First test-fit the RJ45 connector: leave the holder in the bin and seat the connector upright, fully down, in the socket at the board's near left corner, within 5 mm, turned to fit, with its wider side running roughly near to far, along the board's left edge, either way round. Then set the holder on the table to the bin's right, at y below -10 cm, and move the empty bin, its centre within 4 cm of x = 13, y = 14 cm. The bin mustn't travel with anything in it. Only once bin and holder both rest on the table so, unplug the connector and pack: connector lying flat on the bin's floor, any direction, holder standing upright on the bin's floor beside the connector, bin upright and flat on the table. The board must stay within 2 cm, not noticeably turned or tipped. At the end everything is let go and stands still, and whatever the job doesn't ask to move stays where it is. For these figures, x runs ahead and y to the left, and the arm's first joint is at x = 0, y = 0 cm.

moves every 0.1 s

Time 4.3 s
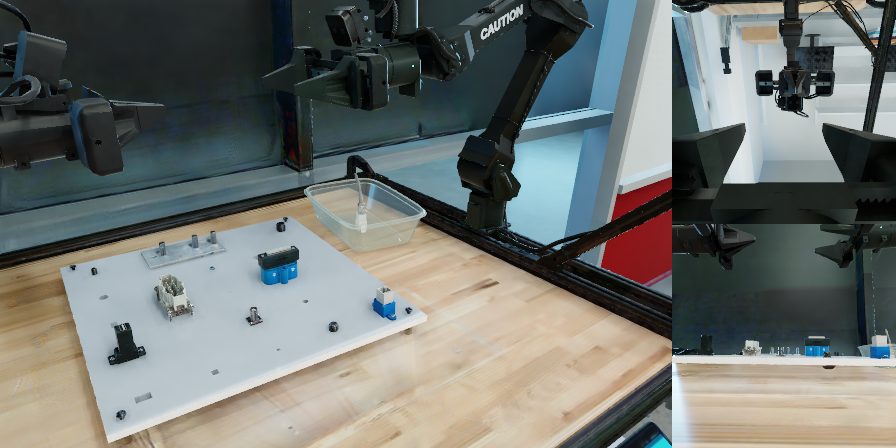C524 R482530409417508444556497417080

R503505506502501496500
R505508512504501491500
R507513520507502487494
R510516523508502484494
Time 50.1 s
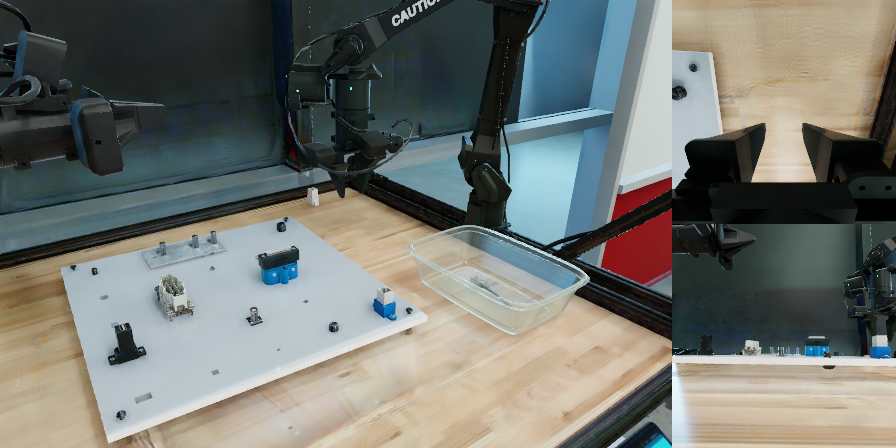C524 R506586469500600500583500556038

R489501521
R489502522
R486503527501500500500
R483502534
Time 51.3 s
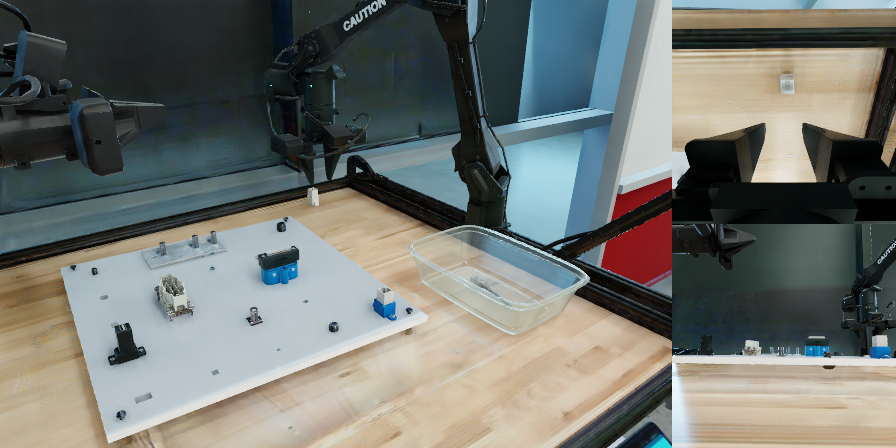C524 R491590498500600501583500556038

R493505514
R494503510
R496502507
R497502506
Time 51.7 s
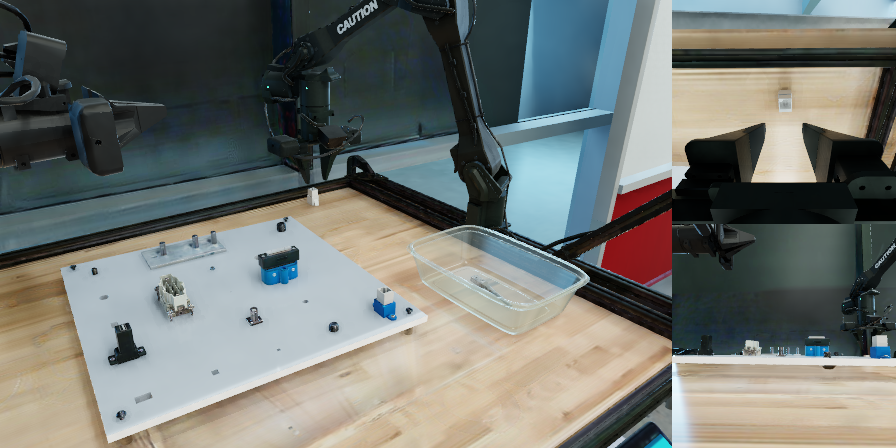C524 R489592501500600501583500556038

R497503505
R498503505
R497503505
R497502505
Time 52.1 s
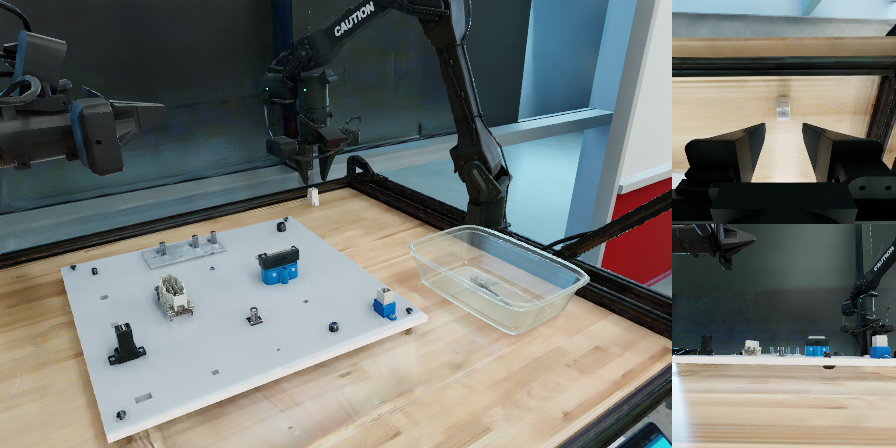C524 R488593503500600501583500556038

R498503505
R498501503
hold
hold
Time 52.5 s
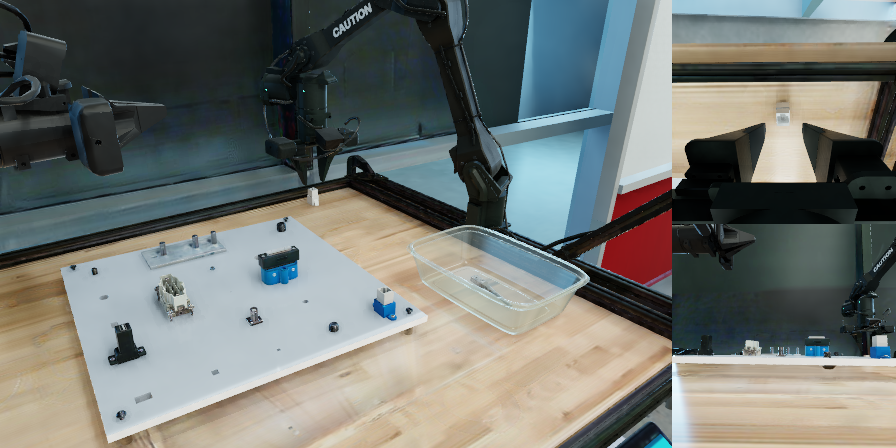C524 R488593504500600501583500556038

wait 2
R500507501
R500511502
R500513500
R499508500
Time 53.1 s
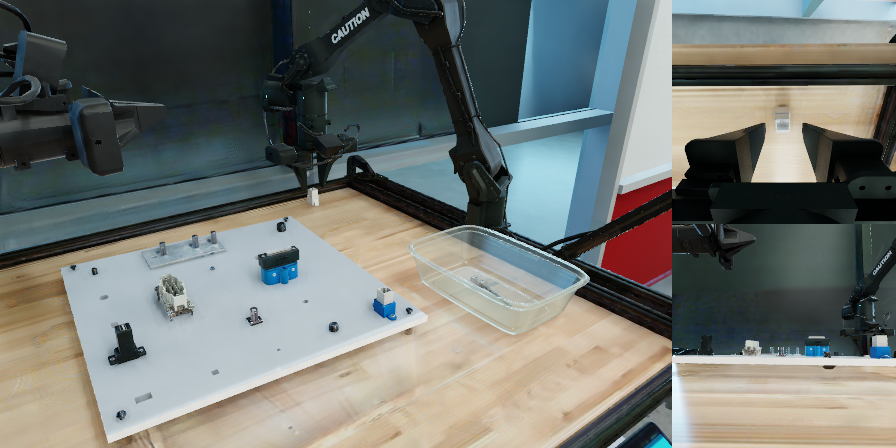C524 R488597505500600501583500556038

R500506500500500499493
R501507500500500499493
R500507500500500500495
R500506500
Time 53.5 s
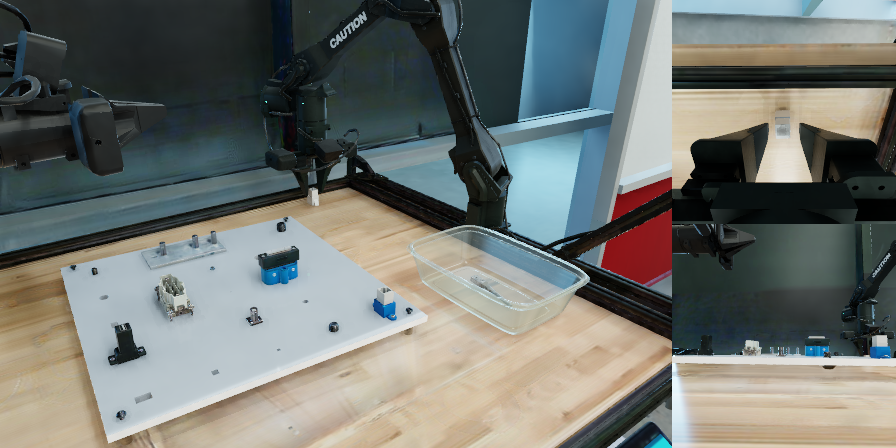C524 R488599505500600501583500556031

R500506500
R500505500
R501503500500500500469
R500501500500500500469
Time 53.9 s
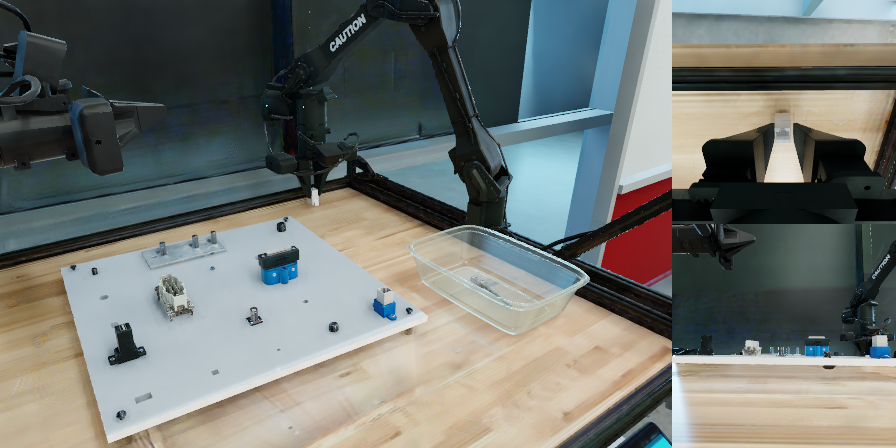C524 R488601505500600501583500556017

R501501500500500500482
R501500500500500500486
R501500500500500500486
R500501500500500499486
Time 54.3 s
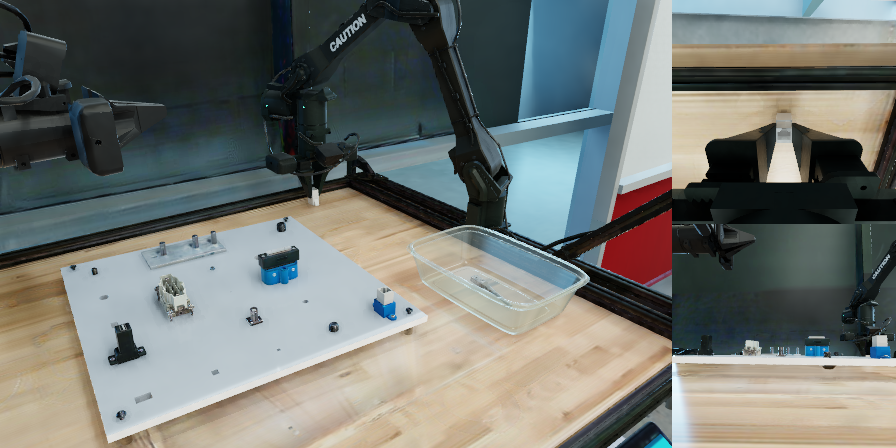C524 R488601505500600501583500556015

hold
hold
hold
hold
R502493497
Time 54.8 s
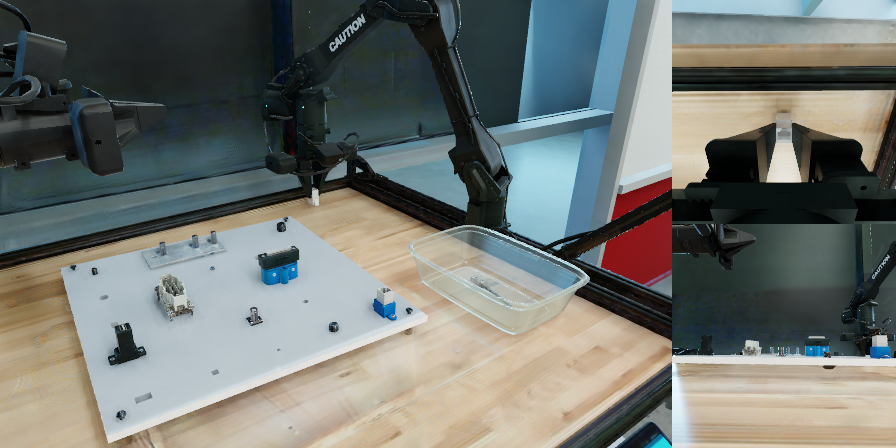C524 R488601505500600501582500557015

R503485493
R506474483
R511468475
R514476470
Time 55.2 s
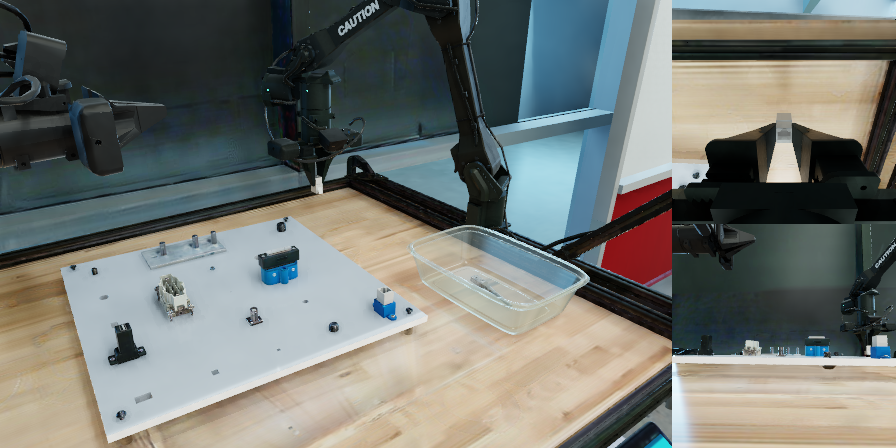C524 R491591497500600501582499557015

R515486468499501501490
R515491468
R516492468
R517494467
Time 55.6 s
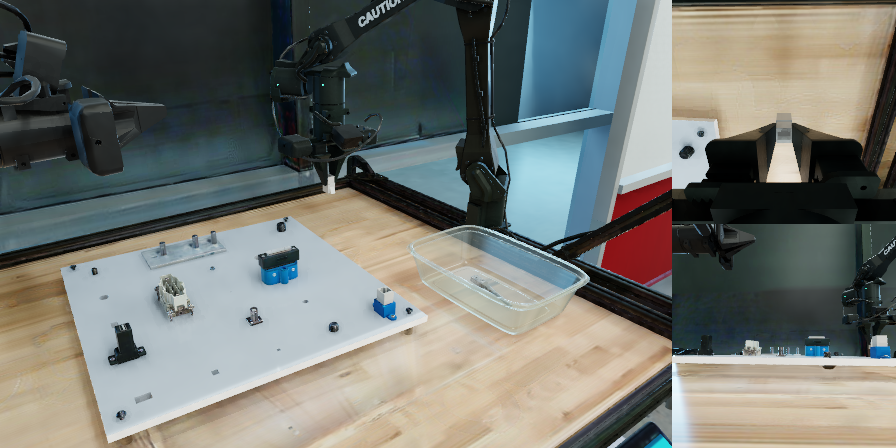C524 R497587485499600501583500556015

R517495467
R510497480
R510496480
R514495474
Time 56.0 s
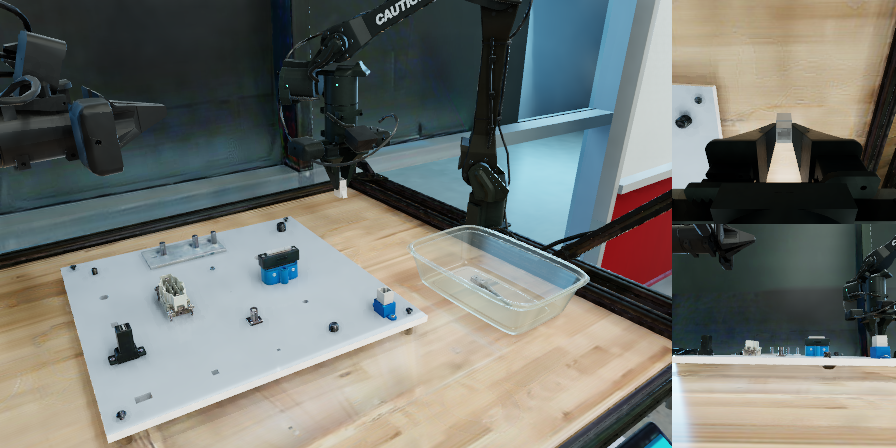C524 R502586475499600501583500556015

R517495467500501500490
R511497480
R510496480
R514495473
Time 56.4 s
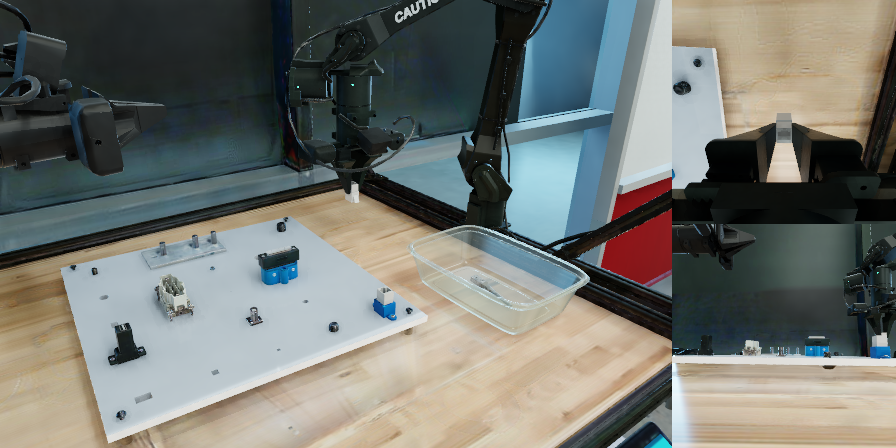C524 R508584465499600501583500556015

R517495467
R511497480
R510497480
R514496474
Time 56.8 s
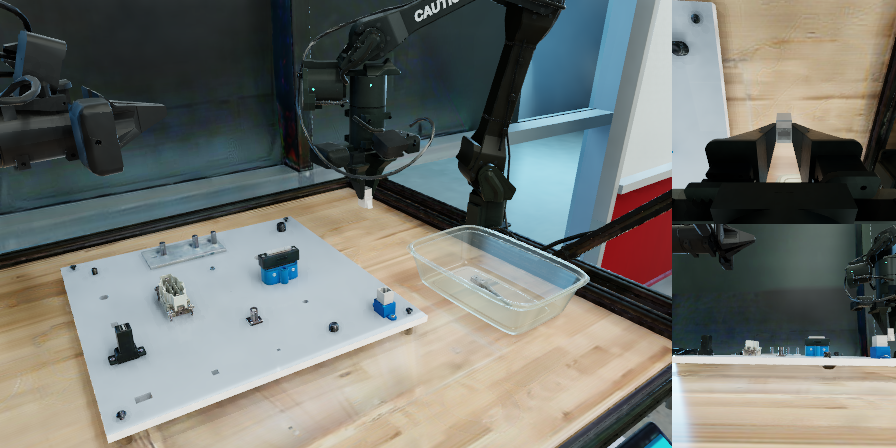C524 R513583455499600501583500556015

R518495467
R511496480
R512497481500501500490
R516497475
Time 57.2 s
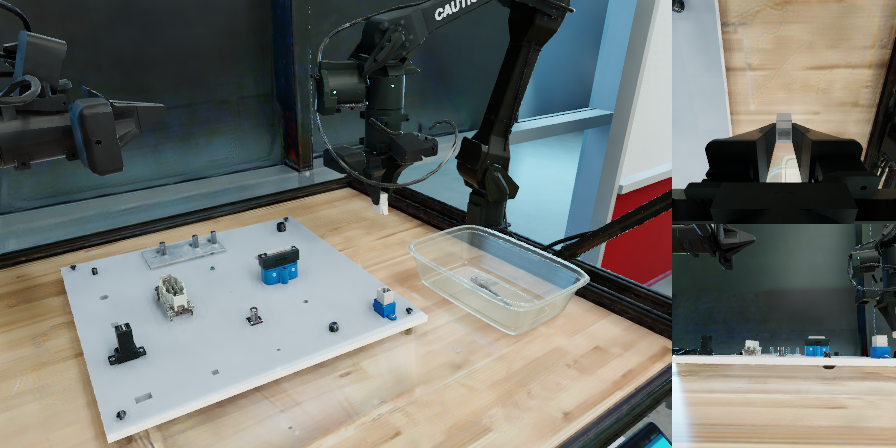C524 R519582445499600501583500555015

R521497469
R513498482
R513499482
R518499477
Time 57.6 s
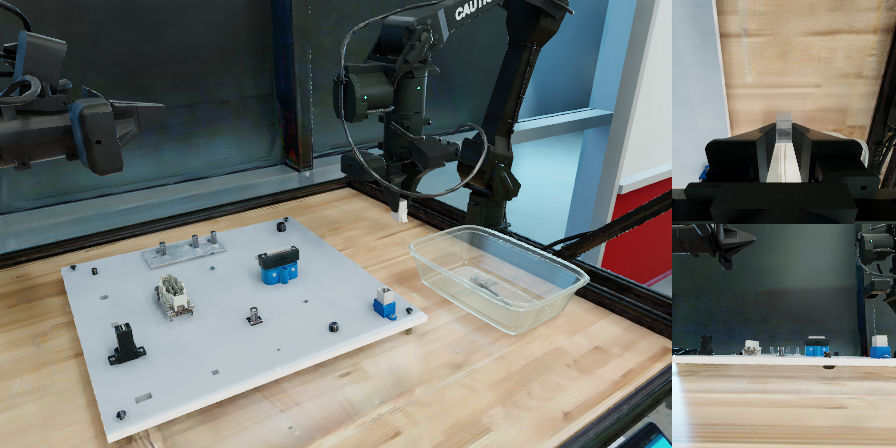C524 R526581436500600501583500555015

R523499470
R514499482
R515499483
R520499478
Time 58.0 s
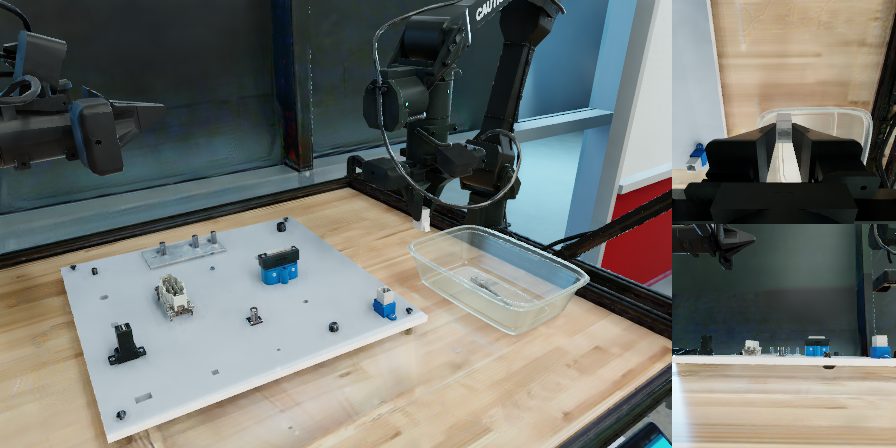C524 R533581427500600501583499555015

R525499472
R515499483
R516502483499501500490
R520504478
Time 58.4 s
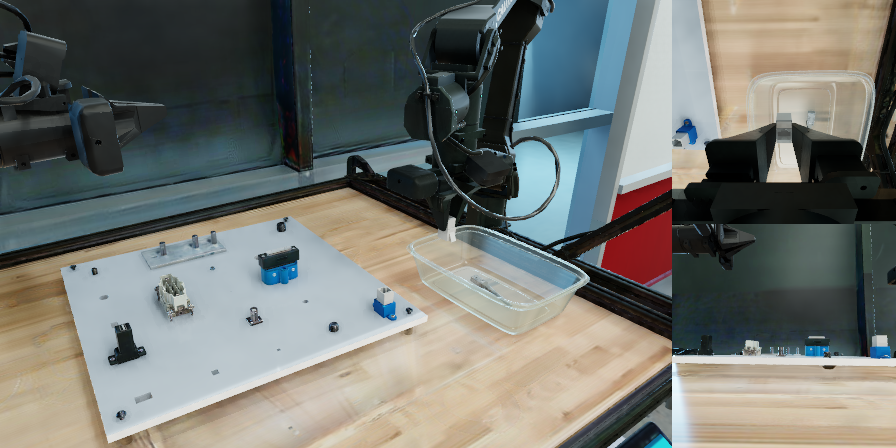C524 R541582419500600501584500555015

R524506474
R516517481
R509525488
R506525493
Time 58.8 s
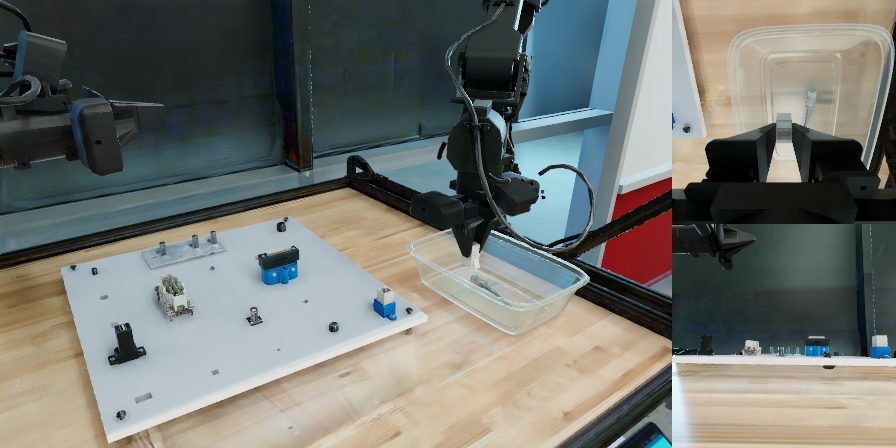C524 R548589412500600501584500554015

R503520496
R501517498
R501515499
R501511498
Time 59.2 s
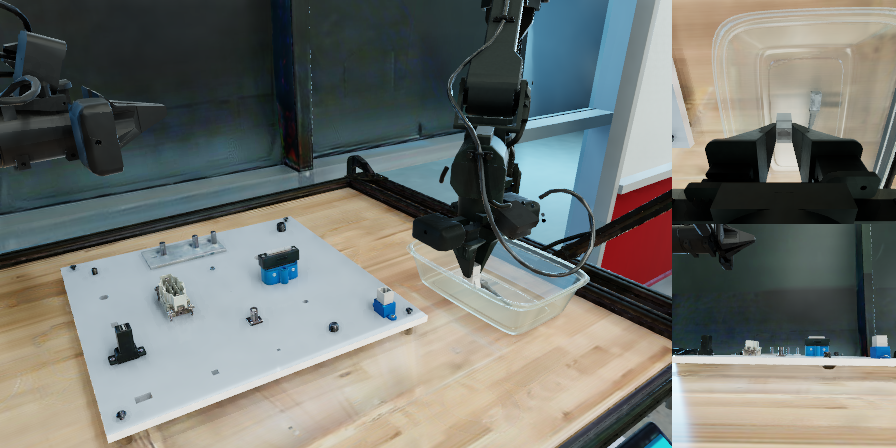C524 R548596412500600501584500554015

R500509499
R500506500
R500505500
R500505499
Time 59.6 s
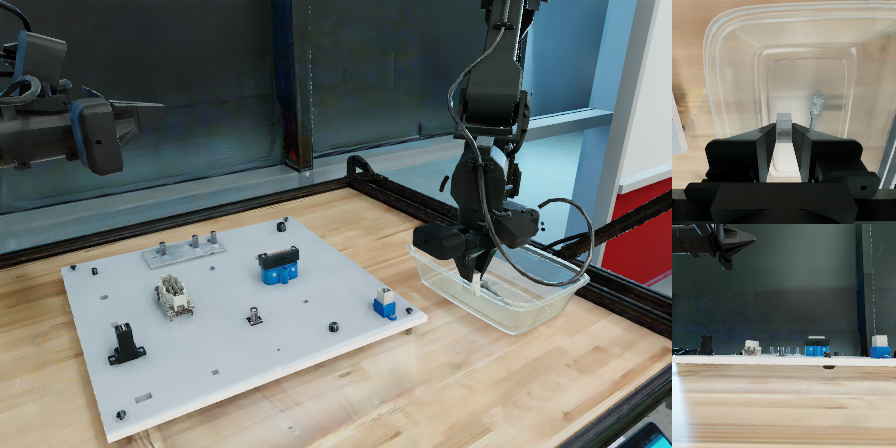C524 R548599412500600501584500554015

R500505499
R500505500
R500504500
R500502500500500500516
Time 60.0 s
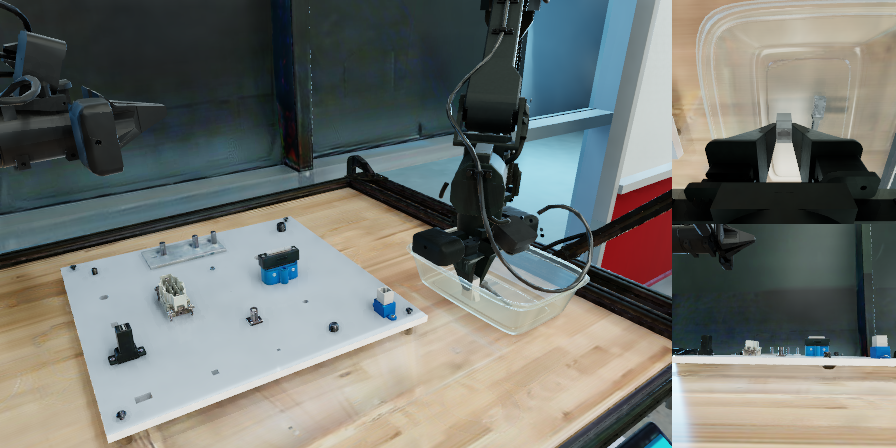C524 R548600412500600501584500554016

R500501500500500500516
R500500500500500500513
hold
hold
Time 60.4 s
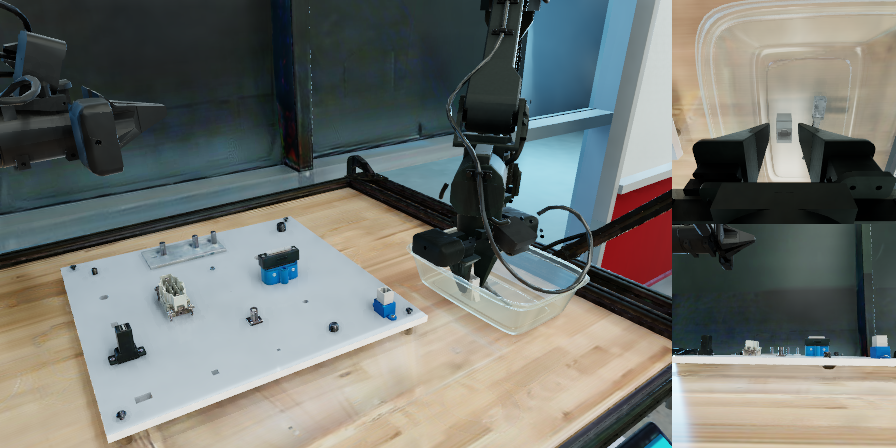C524 R548601411500600501584500554029

hold
R500493500
R500485499
R500474500
R499467500
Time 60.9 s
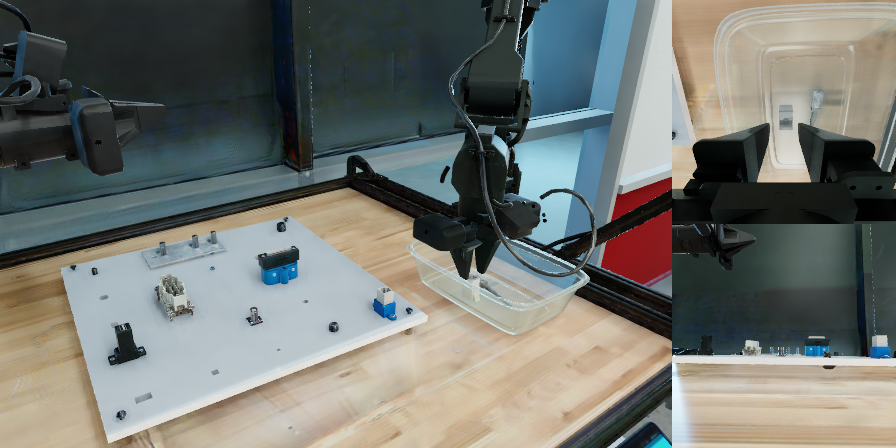C524 R548593411500600500584500554029

R494462503500501500512
R489461505500501500512
R484465507500500500523
R482470508500499500517
